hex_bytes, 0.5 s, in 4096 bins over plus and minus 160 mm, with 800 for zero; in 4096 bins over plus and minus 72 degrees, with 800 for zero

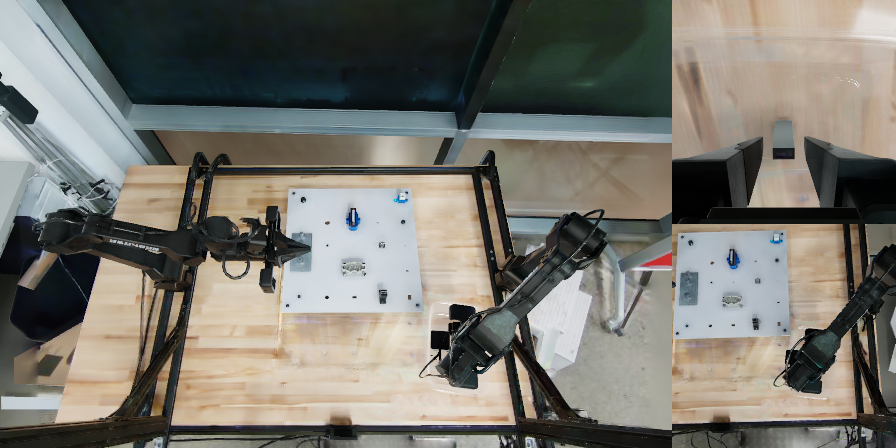R 299 984 113, 0 100 0, -13 0 -99, 32. Camera 1030, 0 90 43, 100 0 0

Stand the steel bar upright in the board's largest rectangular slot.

7E77DD6668048007FFFFD
